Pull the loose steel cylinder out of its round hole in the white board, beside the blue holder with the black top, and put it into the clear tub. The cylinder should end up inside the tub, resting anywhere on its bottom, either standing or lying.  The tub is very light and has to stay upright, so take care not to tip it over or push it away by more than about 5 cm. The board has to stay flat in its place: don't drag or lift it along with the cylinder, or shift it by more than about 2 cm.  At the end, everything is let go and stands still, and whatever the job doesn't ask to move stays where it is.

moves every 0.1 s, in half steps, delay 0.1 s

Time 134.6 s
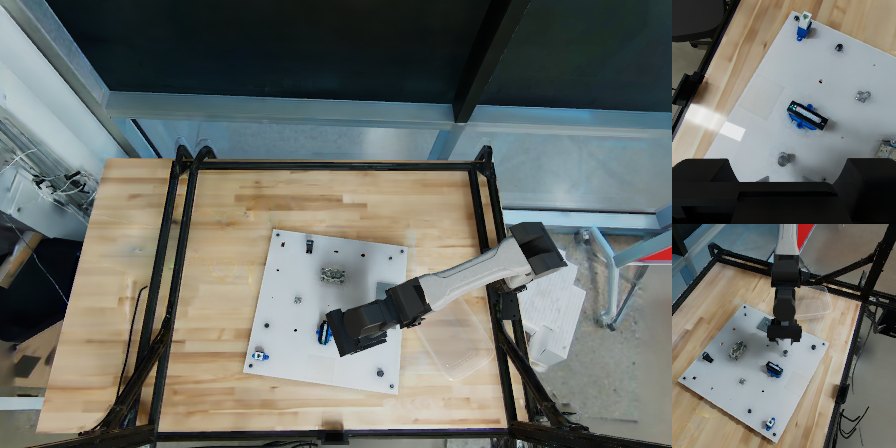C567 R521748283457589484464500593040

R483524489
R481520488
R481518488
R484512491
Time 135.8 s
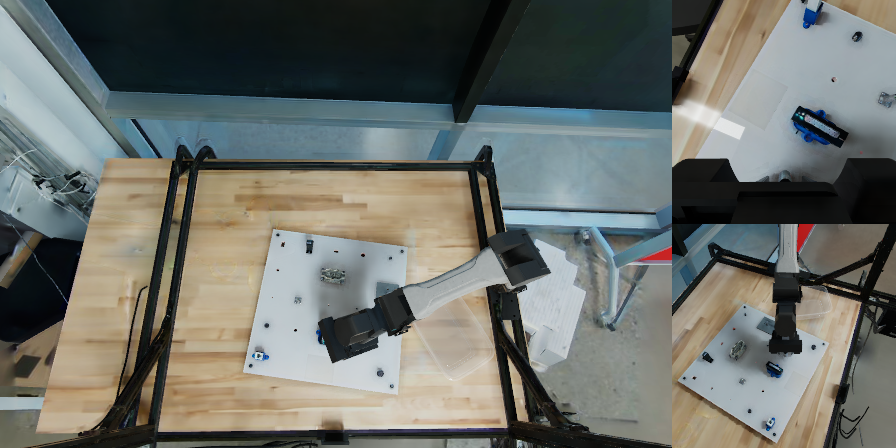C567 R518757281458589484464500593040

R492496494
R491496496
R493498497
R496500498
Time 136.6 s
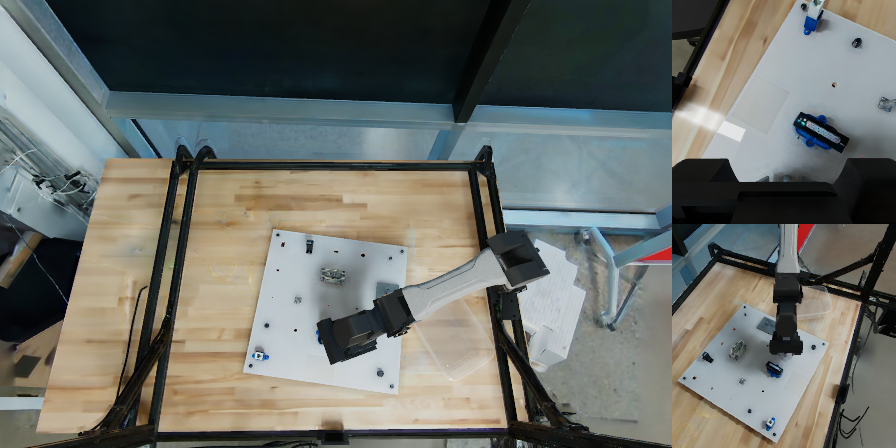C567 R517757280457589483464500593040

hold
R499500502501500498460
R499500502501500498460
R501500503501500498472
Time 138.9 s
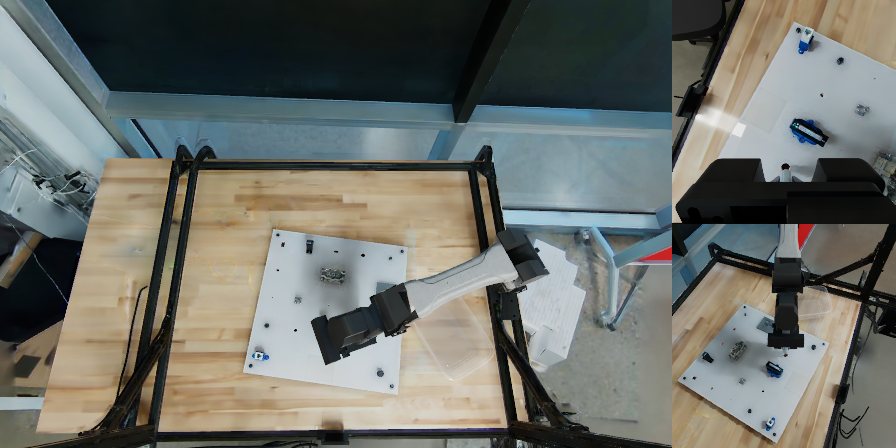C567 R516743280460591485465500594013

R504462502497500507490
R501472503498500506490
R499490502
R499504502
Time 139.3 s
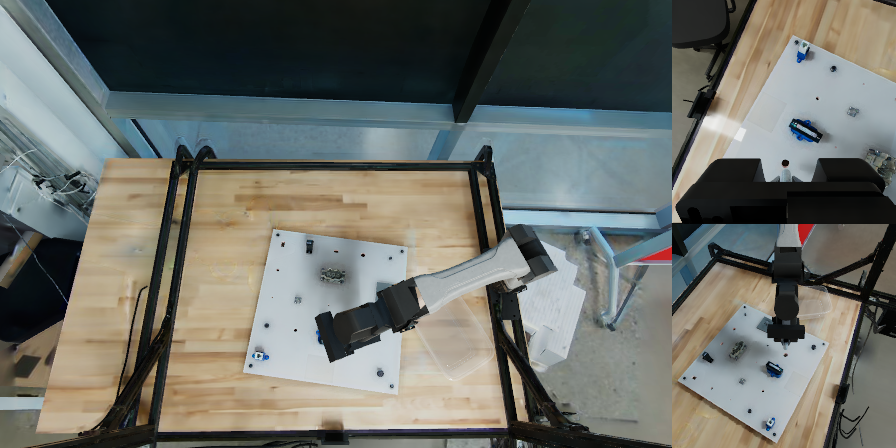C567 R517737280457589484465500594013

R500508500
R498506499
R498506499
R498506499
R498506499
R498506499
R498506499
R498506499
R498506499
R498506499
R500508500
R500508500
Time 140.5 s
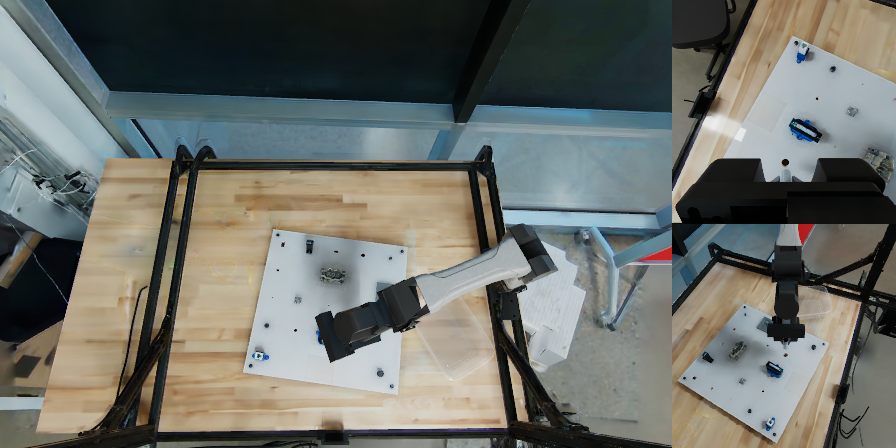C567 R517737280457589484465500594013

R500508500
R500508500
R500506500
hold
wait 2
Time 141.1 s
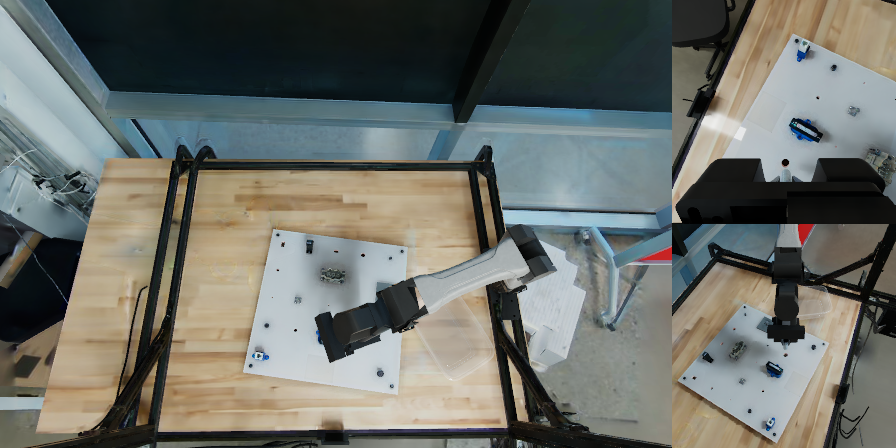C567 R517738280458589484465500594013

hold
R527490502500494500490
R556478506500490500490
R560478505500490500490
R578466506498486504490
R585456503497482507490
R601458502498480506490
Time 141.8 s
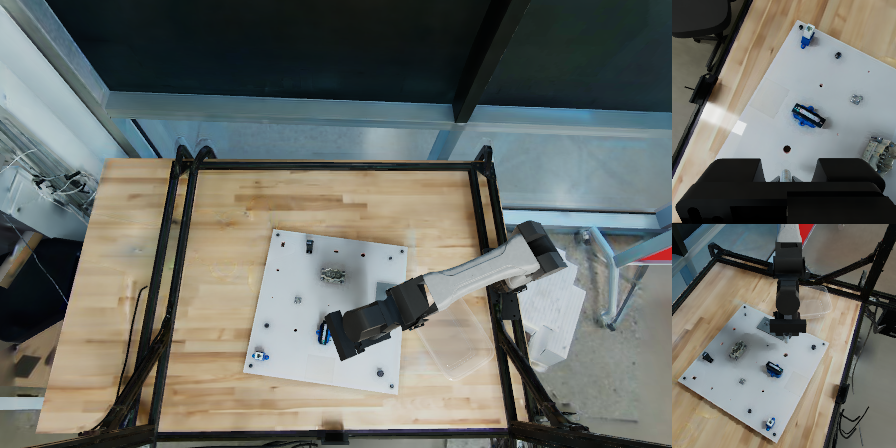C567 R524737282460590484462500592013

R575466501498484506490
R575474501498484504490
R586484505499484502490
R607488509500480500490
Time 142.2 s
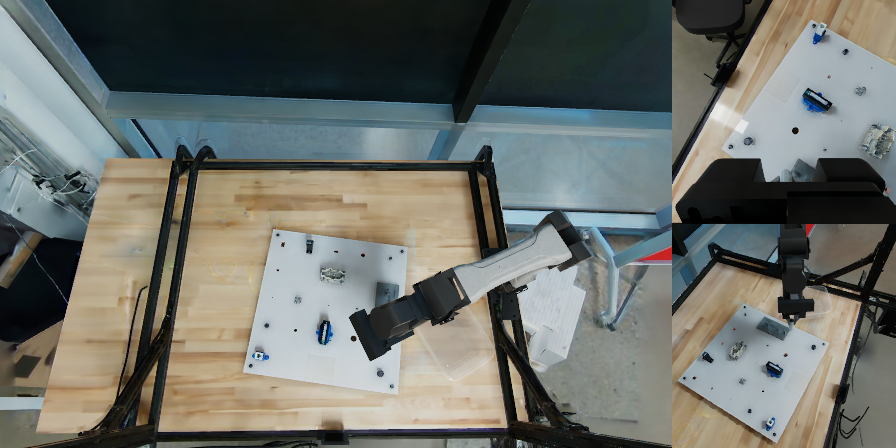C567 R535733282459589480456500590013

R584486506499484502490
R582484505499484502490
R585492509499484502490
R606498511501482498490
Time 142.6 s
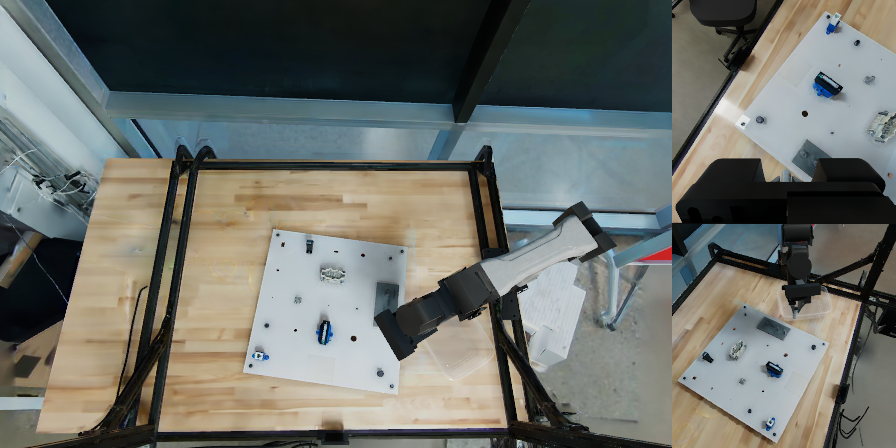C567 R546731282460589477450500586013

R587498510501484498490
R584502511501484498490
R588512512501484498490
R606520515503482499490
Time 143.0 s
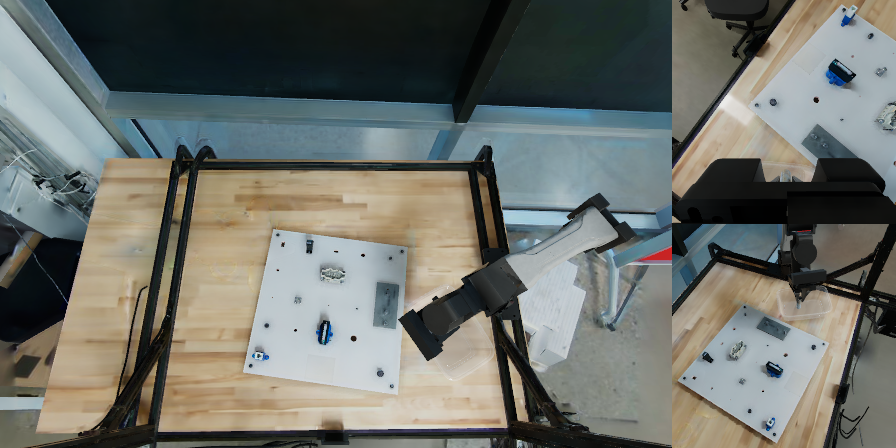C567 R558730283461588474444500583013

R585514513501486498490
R573530512501488498490
R562552512501488498490
R569574511503486499490
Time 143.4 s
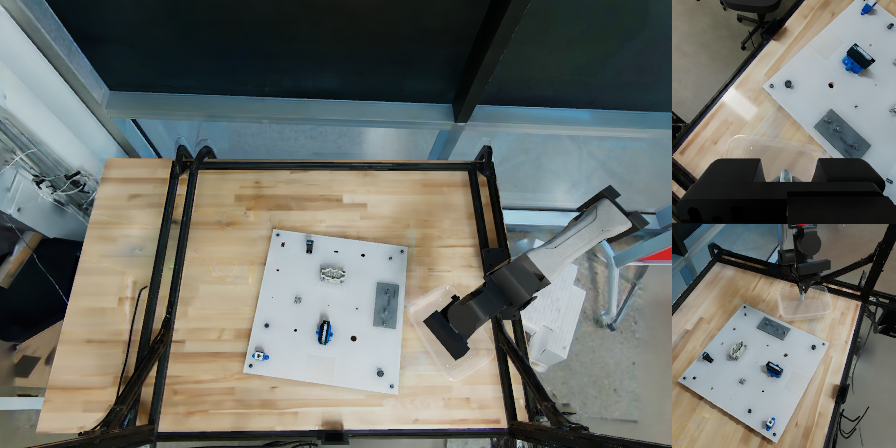C567 R570733284464589471438500578013

R548576504499490502490
R519564497495494507490
R497552492494500510490
R491542490491500511490
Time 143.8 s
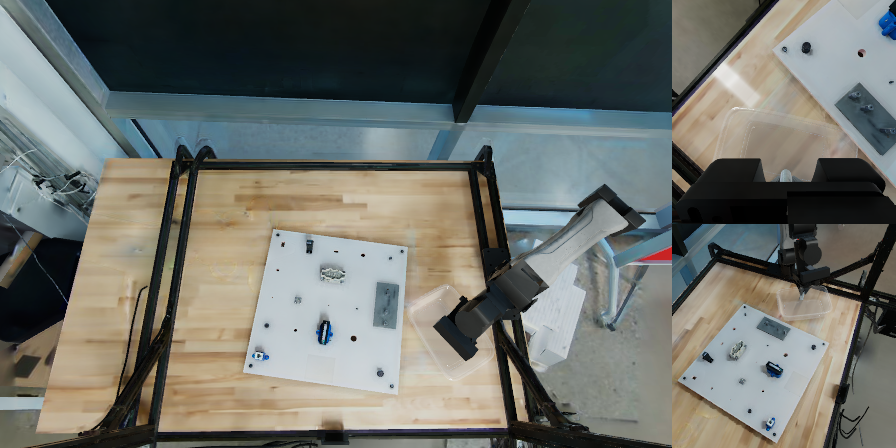C567 R579745287471592473433501574013

R489528489493500512490
R491524490493500512490
R492522493494500510490
R493524495494500508490
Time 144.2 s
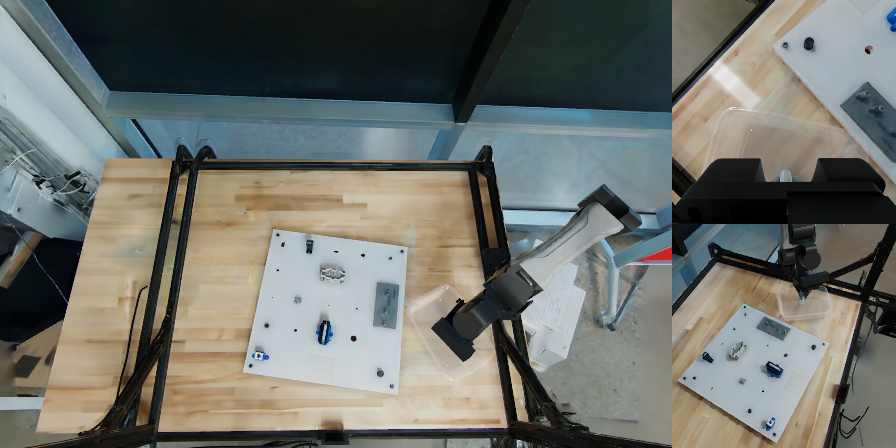C567 R578750286469591471433500574013

R497524497495502507490
R497524497495502507490
R497526497498502506490
R498526499
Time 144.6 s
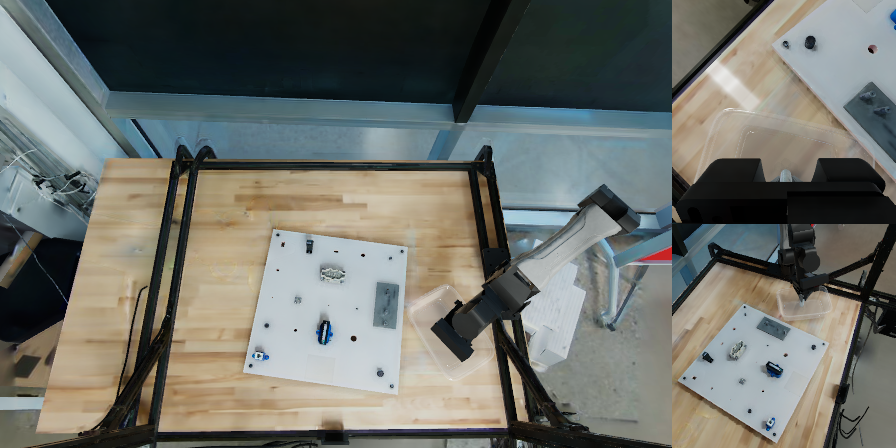C567 R578752286468590470433500574013

R498520499
R500516500
R500514500
R502512501
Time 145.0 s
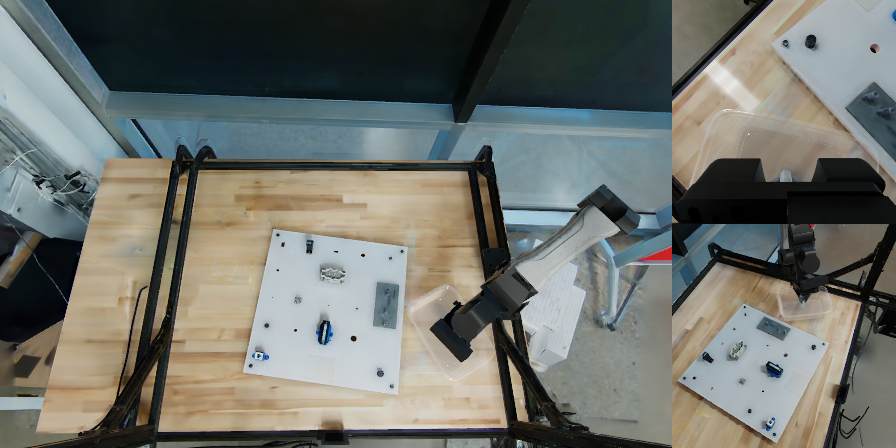C567 R577754286467589470433500574013

R504514502
R503514503
R503510503
hold
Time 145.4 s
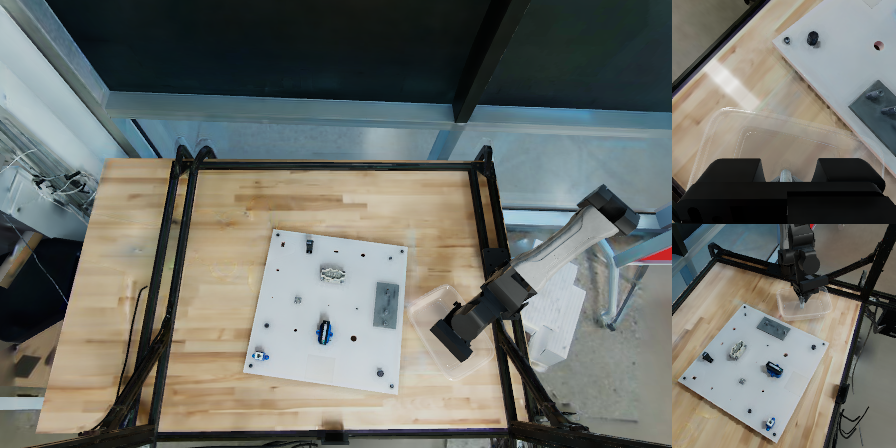C567 R578755286467590470433501574013

R496498498
R496498498
hold
hold
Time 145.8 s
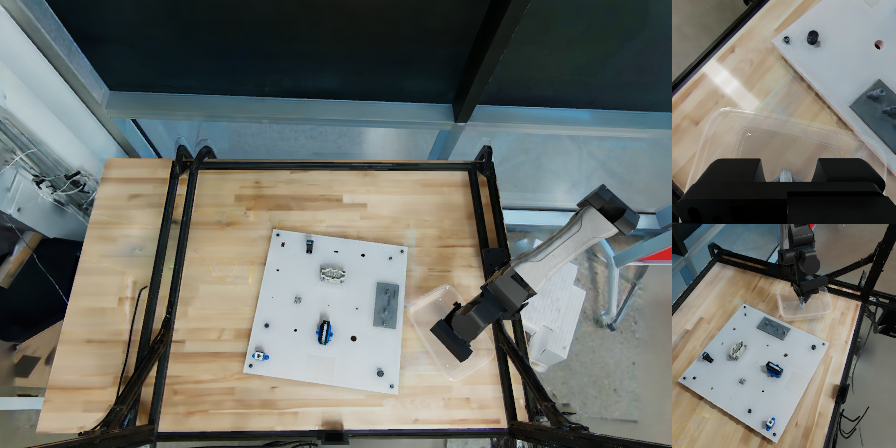C567 R578756285467589470433500574013

hold
hold
R501498503499500502536
R502498501500500500536
R502498501500498500532
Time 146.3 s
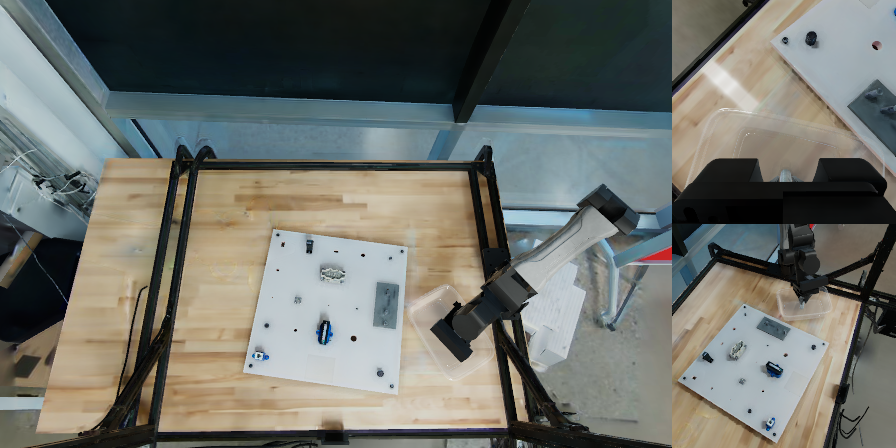C567 R578755285465589469433500575037

R502502501501498498511
hold
hold
hold
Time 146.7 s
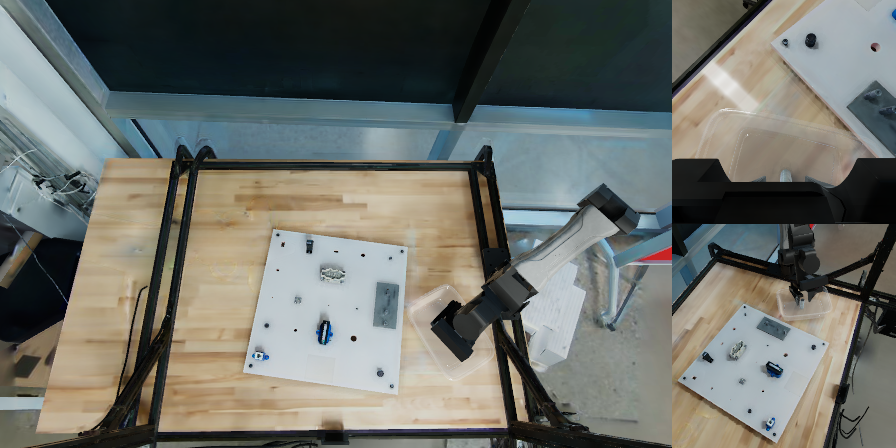C567 R578755285465589469433500575048

hold
R507478505
R511454511
R511412511
R507378509
R504370506
R513384512
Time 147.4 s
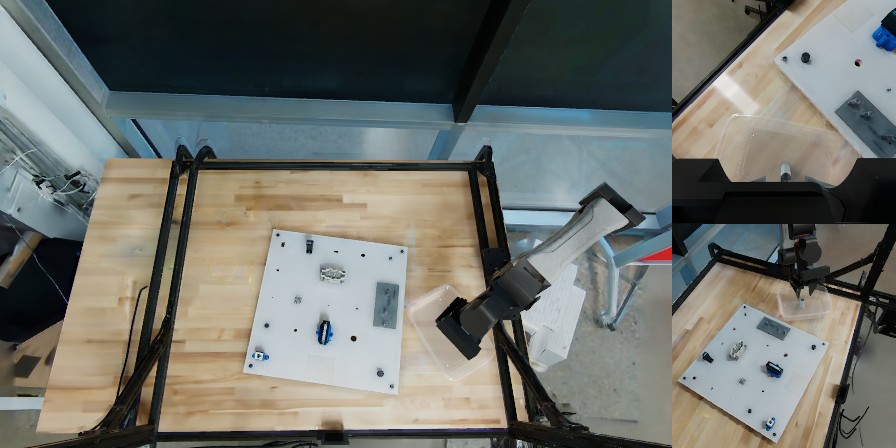C567 R576739284462586467433499575048

R523432518506500490500
R526472521509500489500
R527500520509500489500
R521502517506500490500
